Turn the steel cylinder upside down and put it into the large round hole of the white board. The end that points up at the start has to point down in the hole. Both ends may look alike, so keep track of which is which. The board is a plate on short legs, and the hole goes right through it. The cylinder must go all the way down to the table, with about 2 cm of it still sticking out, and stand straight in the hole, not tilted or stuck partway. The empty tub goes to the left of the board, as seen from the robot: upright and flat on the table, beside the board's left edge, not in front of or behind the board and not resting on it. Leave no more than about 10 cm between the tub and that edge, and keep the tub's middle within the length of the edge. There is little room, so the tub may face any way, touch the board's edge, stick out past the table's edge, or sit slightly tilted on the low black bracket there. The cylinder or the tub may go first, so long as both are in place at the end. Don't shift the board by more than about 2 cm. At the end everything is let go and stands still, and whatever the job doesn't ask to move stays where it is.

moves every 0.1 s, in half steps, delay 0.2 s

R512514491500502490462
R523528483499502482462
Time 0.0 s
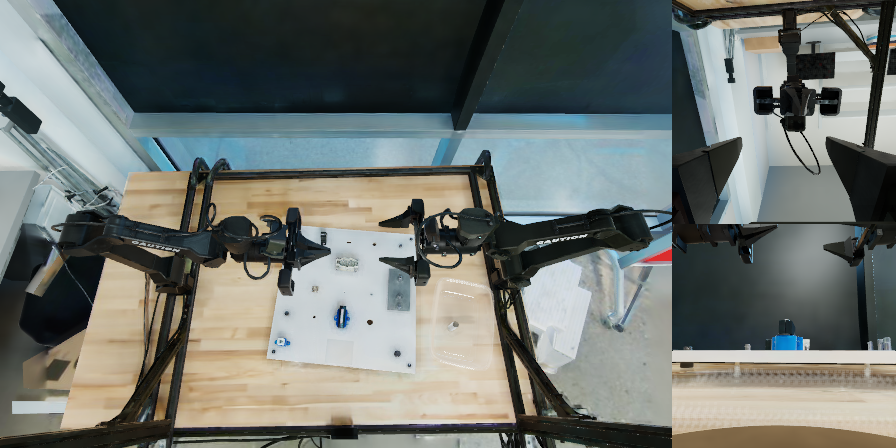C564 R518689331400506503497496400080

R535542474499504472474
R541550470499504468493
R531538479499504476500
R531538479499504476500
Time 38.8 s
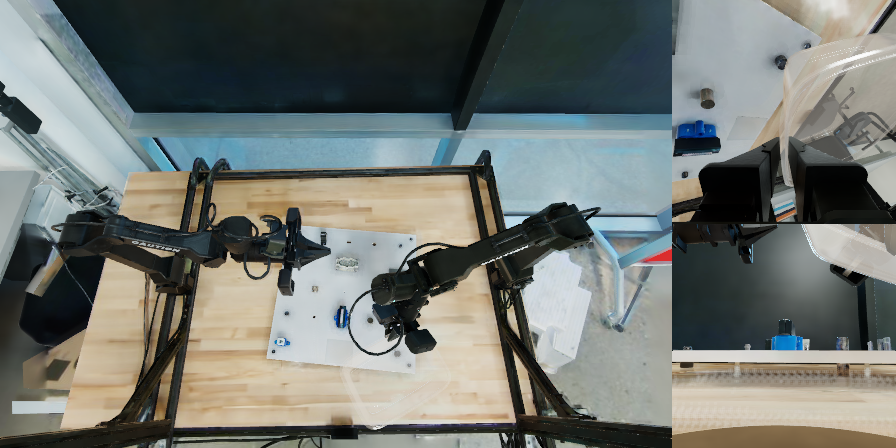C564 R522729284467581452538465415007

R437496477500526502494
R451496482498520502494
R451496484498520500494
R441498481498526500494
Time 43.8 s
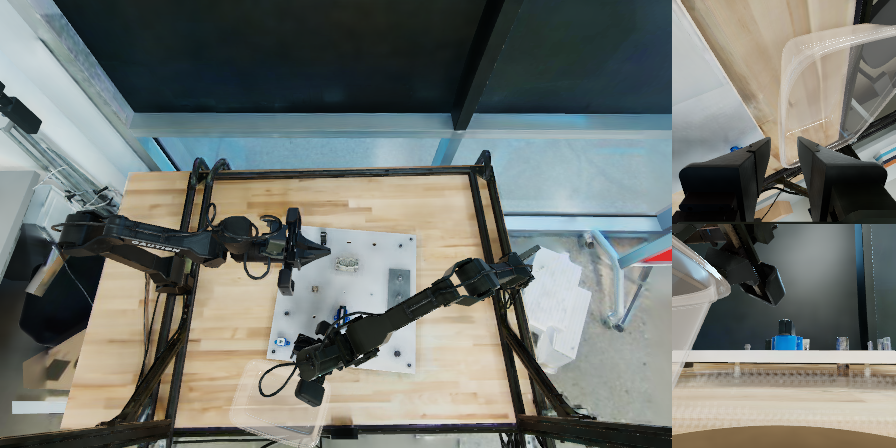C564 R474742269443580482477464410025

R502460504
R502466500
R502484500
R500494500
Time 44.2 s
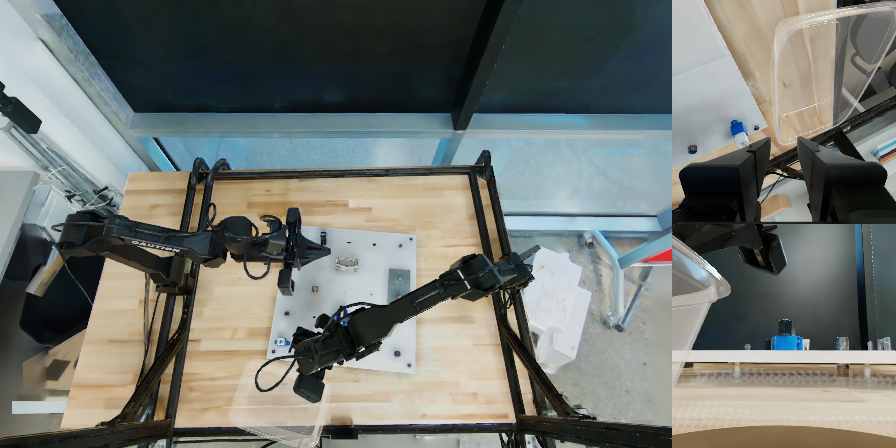C564 R475733271442580482477464410025

hold
hold
hold
hold
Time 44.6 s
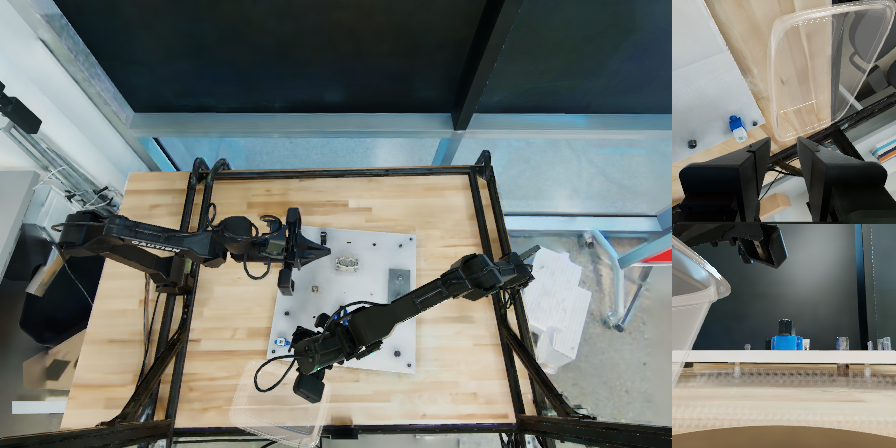C564 R475732271442580482477464410025

hold
hold
hold
hold
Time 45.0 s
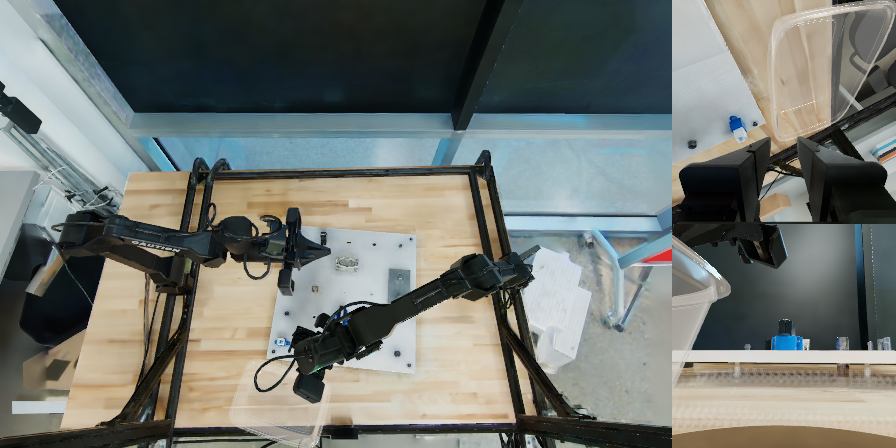C564 R475732271443580482477464410025

hold
hold
hold
hold
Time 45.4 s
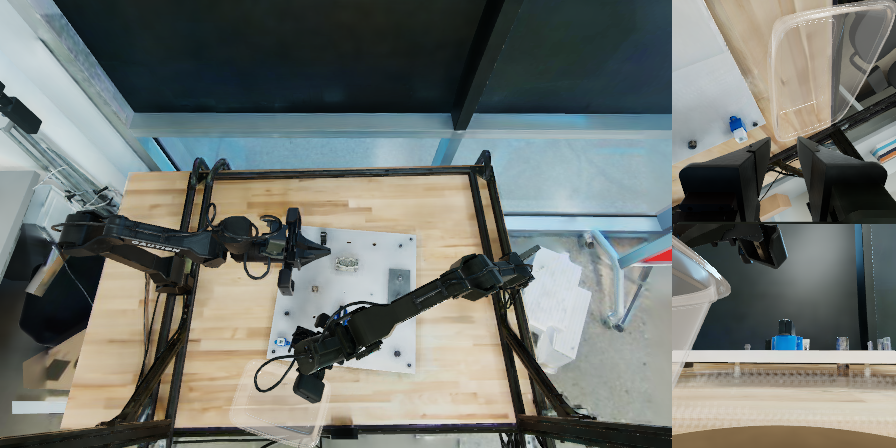C564 R475732271443580482477464410025

hold
hold
hold
hold
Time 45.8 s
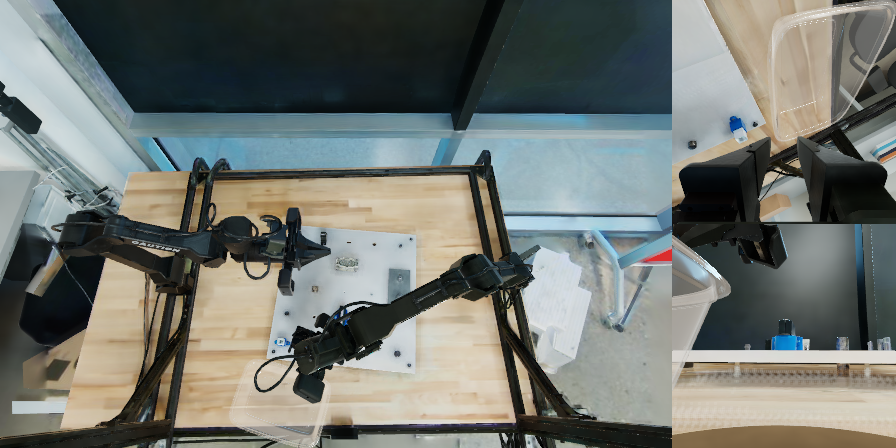C564 R475732271443580482477464410025

done
